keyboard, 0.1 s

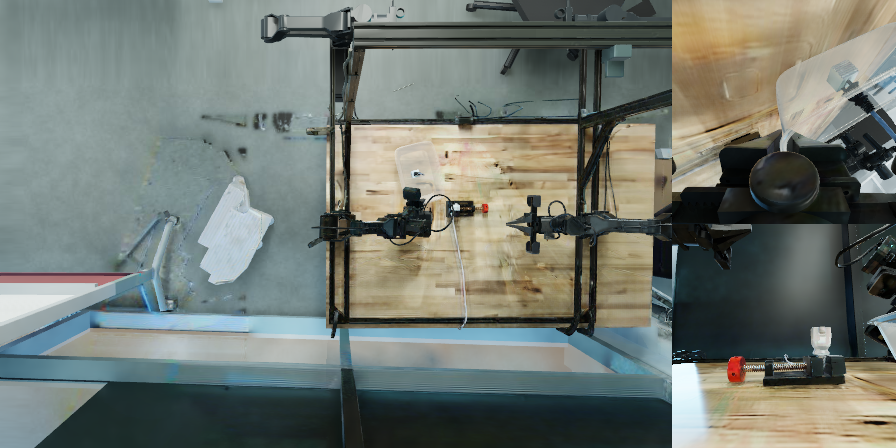R 310 1945 -9, 56 67 49, -17 -48 86, 4. Camera 2009, 0 100 -5, 100 0 0

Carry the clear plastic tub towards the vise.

> a2 s15 e1 x4
